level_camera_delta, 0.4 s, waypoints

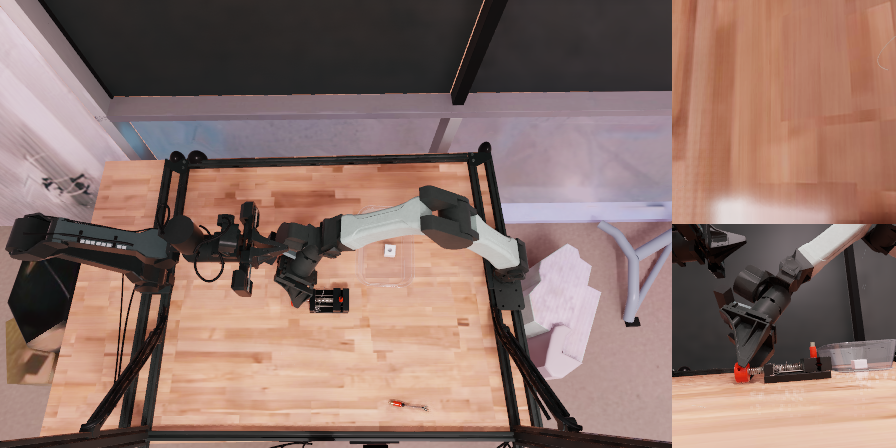R -95 1042 246, -52 71 -48, -1 56 83, 39. Camera 1067, 0 92 40, 100 0 0

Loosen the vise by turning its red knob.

R497497512537503500502
